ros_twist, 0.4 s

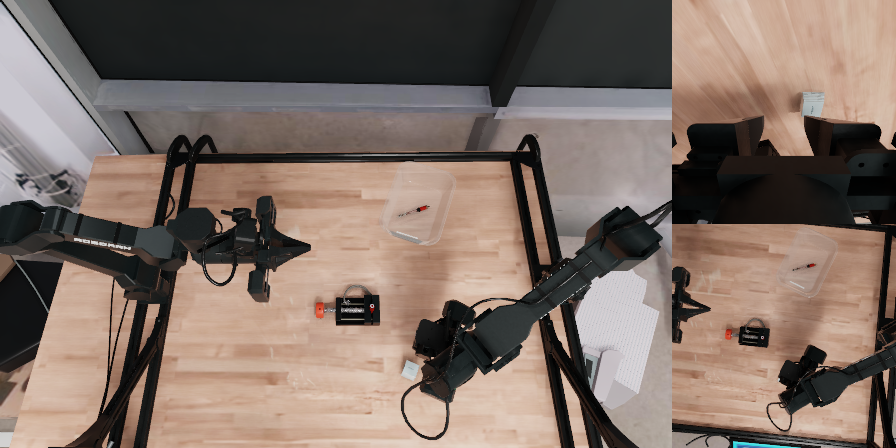R 292 149 71, 32 -12 -94, 36 93 0, 41. Camera 465 327 1033, 3 -44 -90, -100 -1 -2

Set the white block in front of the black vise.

twist: {linear: {x: 0.044, y: 0.052, z: -0.028}, angular: {x: 0.01, y: 0.01, z: 0.00}}
gripper: {position: 0.060}
